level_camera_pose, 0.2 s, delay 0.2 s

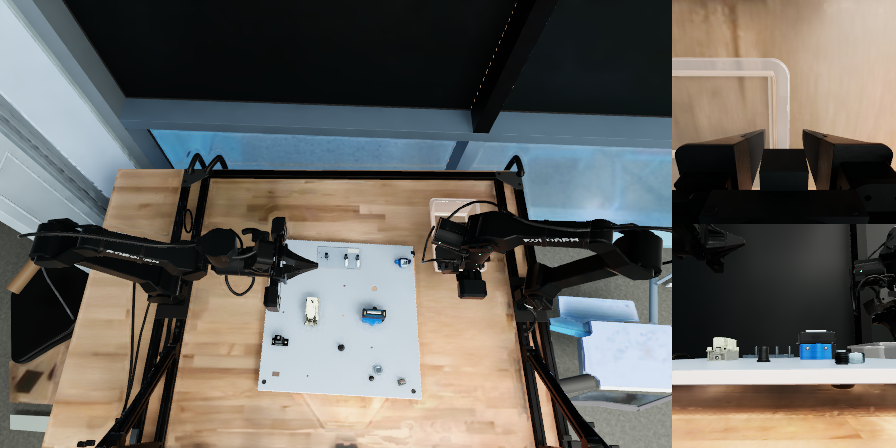R 319 1019 348, 1 100 1, -3 1 -100, 32. Camera 1079, 0 91 42, 100 0 0
R580755337501600501497501400032

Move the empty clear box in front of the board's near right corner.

R580744337501600501497501400032
